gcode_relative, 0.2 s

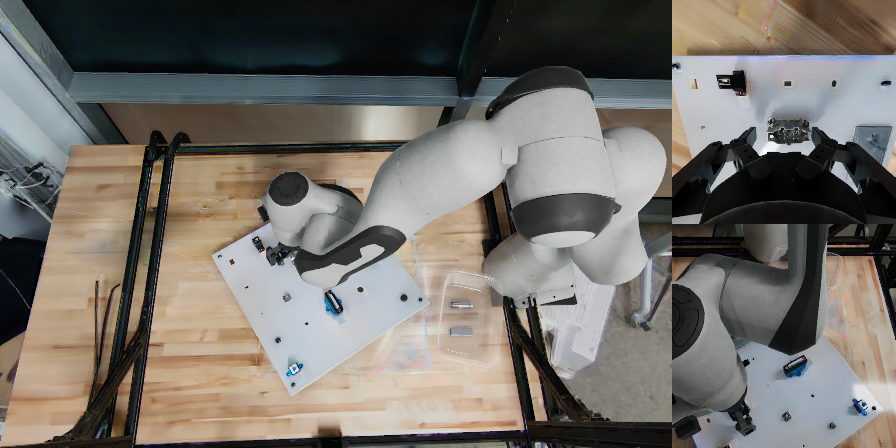R 531 -45 59, 1 -1 -100, -86 -52 -1, 85. Camera 468 318 1062, -3 -40 -92, -100 3 2

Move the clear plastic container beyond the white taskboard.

G91 G1 X-6.7 Y3.3 Z37.8 A-0.1 B0.2 C-0.5 S84.7
